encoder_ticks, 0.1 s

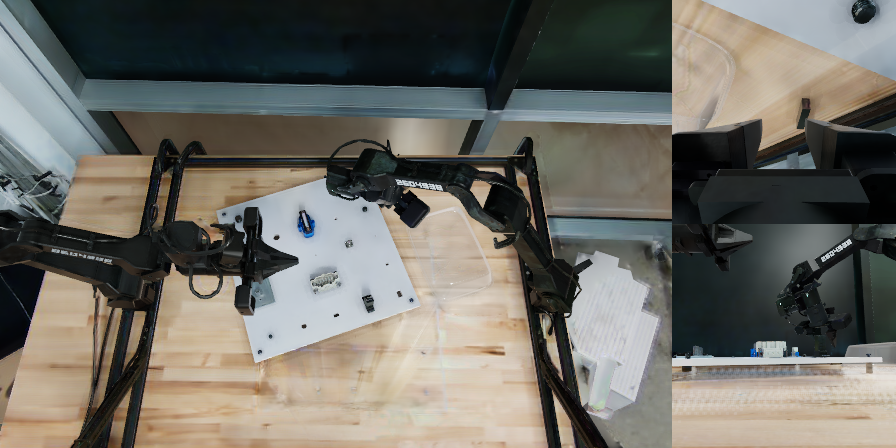R joints -24 132 107 -80 31 115, 318 -240 70, -41 -38 -83, 70 -72 -2, 35. Camera 451 293 1053, 2 -42 -91, -100 -1 -1
1772,3546,3265,1138,2401,3359,35

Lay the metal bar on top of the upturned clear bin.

1699,3569,3318,1147,2374,3326,36
